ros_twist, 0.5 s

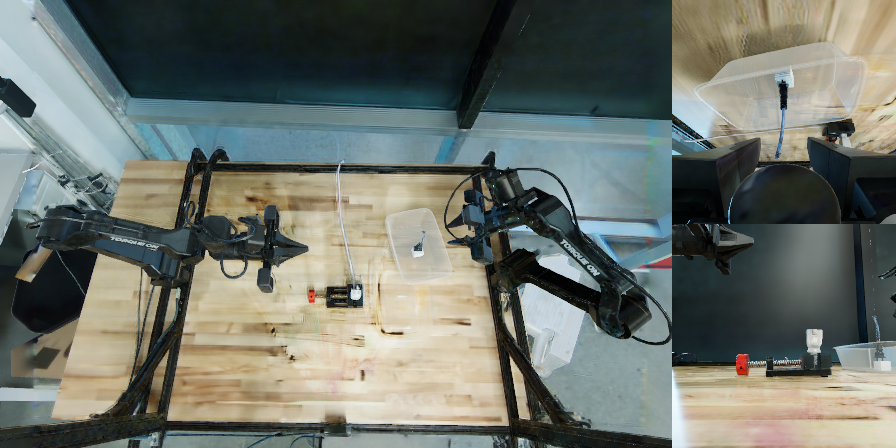R 171 -89 145, 67 -1 -74, 2 100 1, 42. Camera 470 289 1036, 0 -41 -91, -100 -2 1

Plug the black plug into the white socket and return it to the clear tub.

twist: {linear: {x: 0.032, y: -0.002, z: -0.060}, angular: {x: 0.01, y: 0.01, z: -0.01}}
gripper: {position: 0.036}
